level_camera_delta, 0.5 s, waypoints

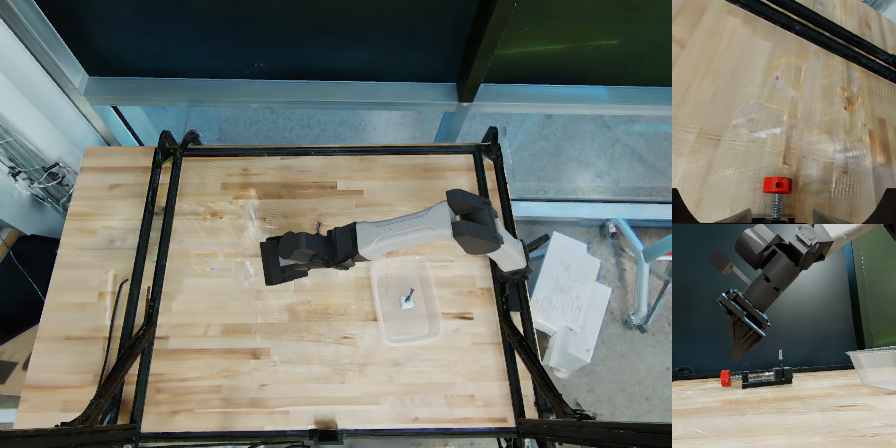R -119 998 348, -72 67 18, -14 -39 91, 53. Camera 1072, 0 92 40, 100 0 0

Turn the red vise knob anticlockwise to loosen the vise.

R472545508531499507489
